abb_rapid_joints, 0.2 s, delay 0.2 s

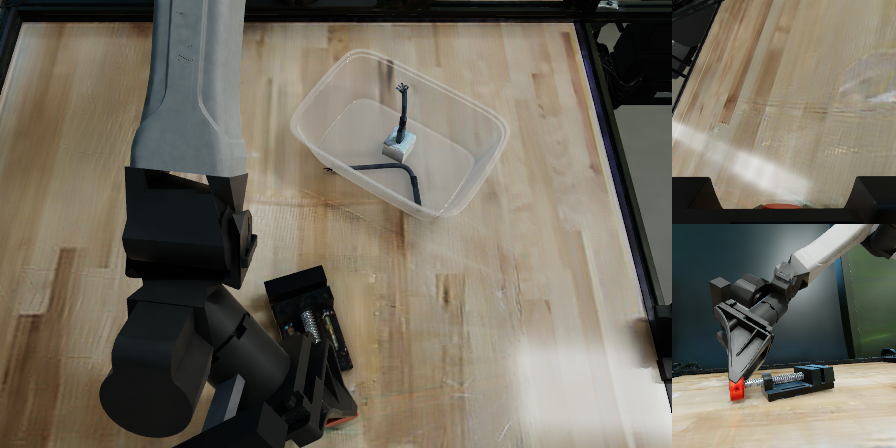R joints -7 136 101 -22 -40 -2, 532 43 28, 50 58 -64, 28 -81 -52, 31. Camera 628 43 584, -45 0 -89, 0 100 0
MoveAbsJ [-7.0,136.2,101.5,-21.9,-39.8,-1.8], vmax, fine, tool0;
g_MoveTo 31.2;

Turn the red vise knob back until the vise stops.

MoveAbsJ [-0.3,128.0,92.0,-14.3,-16.2,-10.3], vmax, fine, tool0;
g_MoveTo 18.1;
